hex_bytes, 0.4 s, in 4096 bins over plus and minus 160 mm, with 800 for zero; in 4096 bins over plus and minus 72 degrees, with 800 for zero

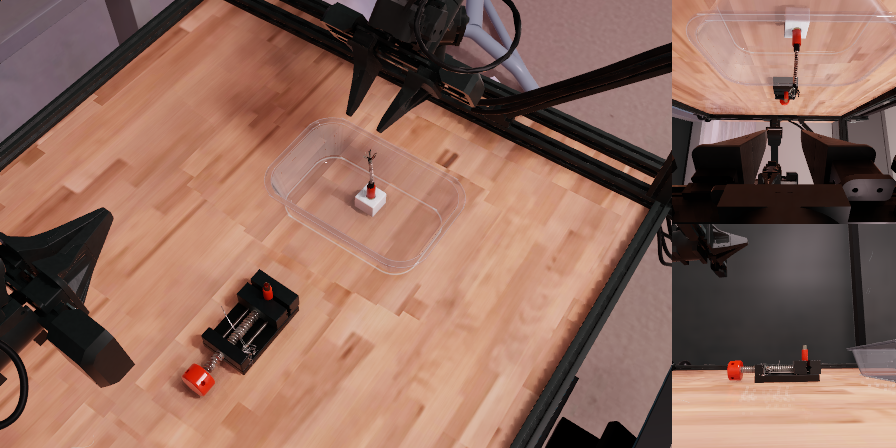R 36 588 541, -50 55 -67, 81 1 -58, 36. Camera 740, 0 83 56, 100 0 0

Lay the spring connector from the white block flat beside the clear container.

AEC8799377F28E57EC8D4
